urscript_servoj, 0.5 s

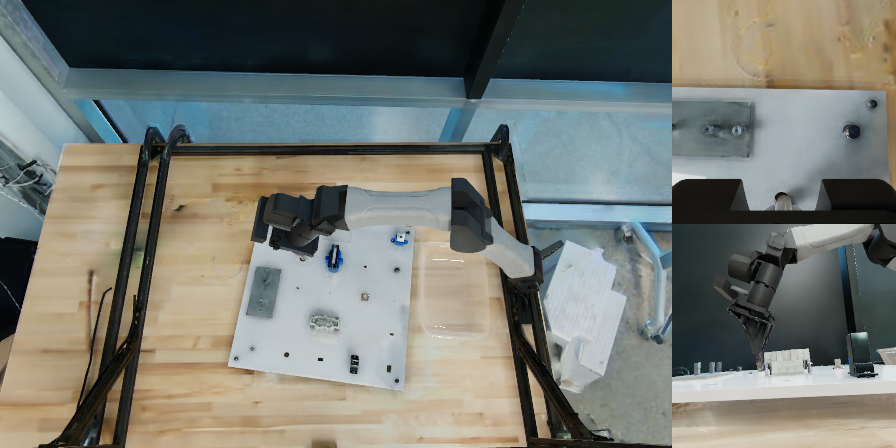R joints -6 134 122 -53 0 0, 516 -55 75, 42 -4 -90, -11 -99 -1, 13. Camera 454 310 1070, -2 -40 -92, -100 0 2
servoj([-0.1104, 2.3373, 2.1215, -0.9178, -0.0084, 0.0072])
rq_move(209)

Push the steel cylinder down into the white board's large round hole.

servoj([-0.1061, 2.3457, 2.1055, -0.9052, -0.0074, 0.0079])
rq_move(255)
